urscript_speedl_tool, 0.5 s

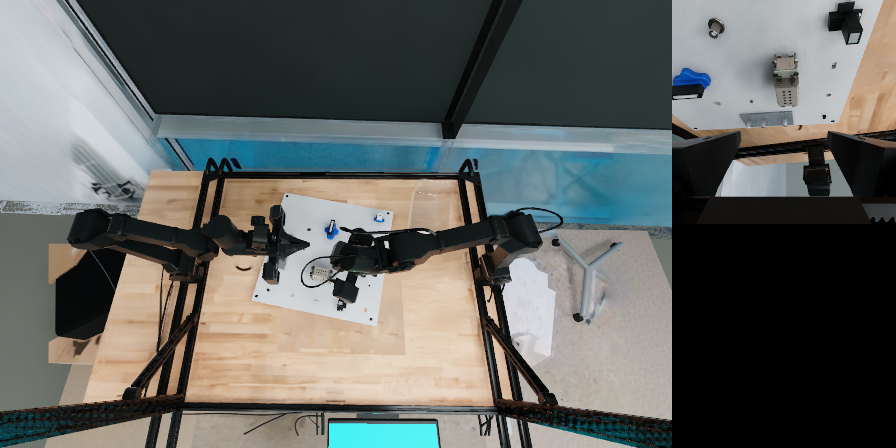R -1 856 272, -59 79 18, -30 0 -95, 79. Camera 1025, -1 91 42, 100 1 0

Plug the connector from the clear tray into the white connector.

speedl(in_tool([-0.001, 0.001, -0.006, 0.00, -0.01, -0.01]), a=5)
rq_move(0)
